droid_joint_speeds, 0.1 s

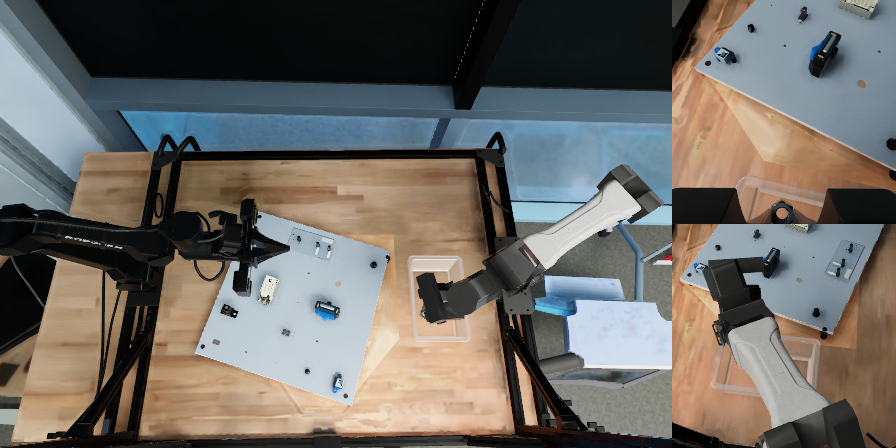R joints 30 62 39 -28 11 14, 240 113 112, 63 14 -76, 21 -98 -1, 16. Camera 454 304 1069, -1 -39 -92, -100 0 1

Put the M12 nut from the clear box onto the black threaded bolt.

[-0.08, 0.55, 0.36, 0.21, -0.07, -0.07, 1.00]
